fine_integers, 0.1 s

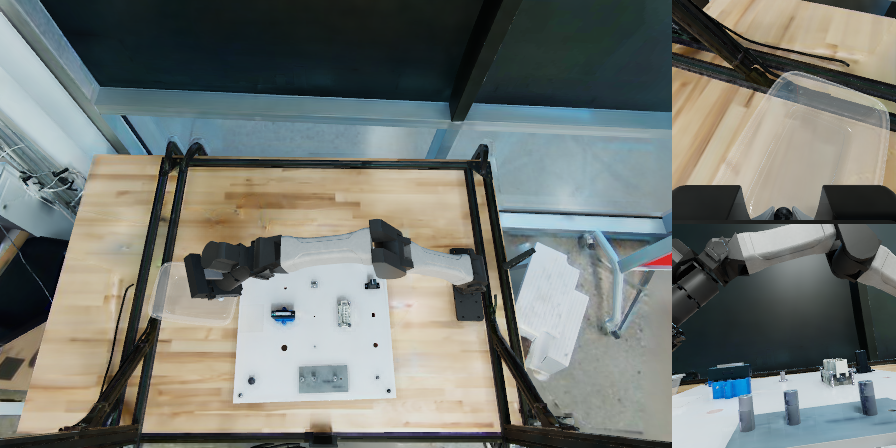R 641 47 75, 71 23 -67, 32 -95 1, 13. Camera 378 291 1063, -3 -40 -91, -100 0 3
64109,4724,7519,-27273,-4515,-12147,1340

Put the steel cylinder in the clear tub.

64667,4777,6914,-26784,-4624,-12552,0
